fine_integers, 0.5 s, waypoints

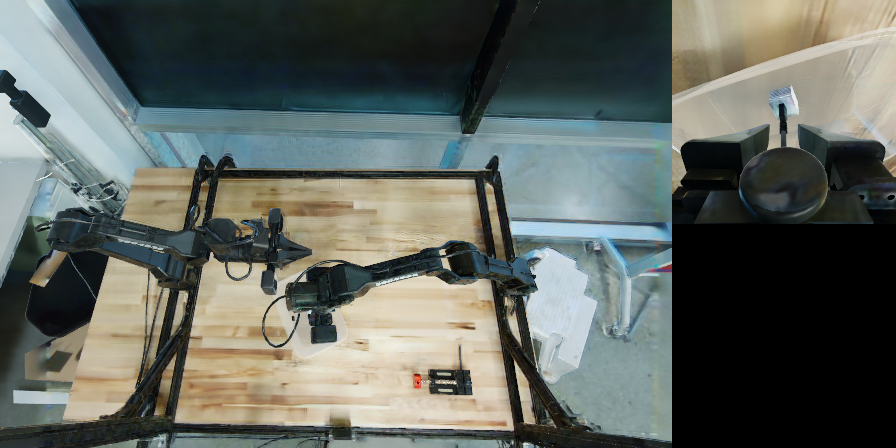R 537 90 64, 33 4 -94, -13 99 -1, 27. Camera 455 294 1046, 3 -42 -91, -100 -3 -2
53655,8964,6397,-1899,27985,228,2709

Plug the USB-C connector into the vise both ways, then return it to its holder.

53686,8899,5776,-1916,28068,196,1503
